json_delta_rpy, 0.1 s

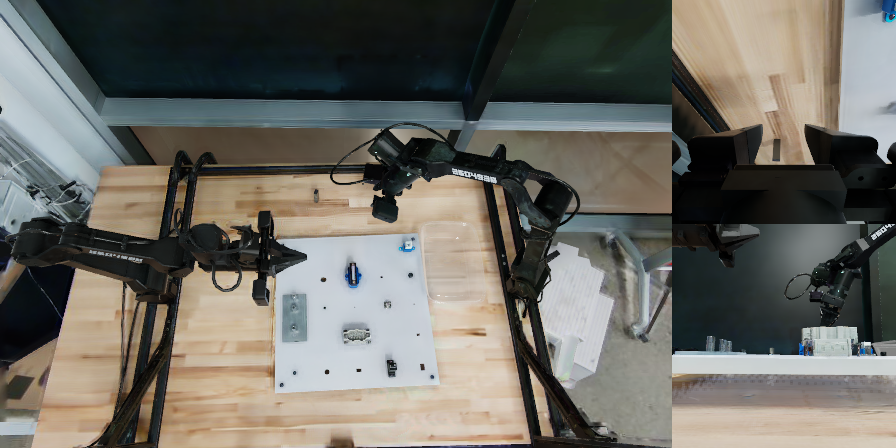R 368 -221 104, 39 -8 -92, 19 98 0, 45. Camera 479 293 1059, -1 -42 -91, -100 1 0

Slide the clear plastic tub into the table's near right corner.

{"arm": {"position": {"x": -23.9, "y": 7.8, "z": 0.2}, "rotation": {"roll": 0.7, "pitch": 3.1, "yaw": 1.4}, "grip": 0.58}}
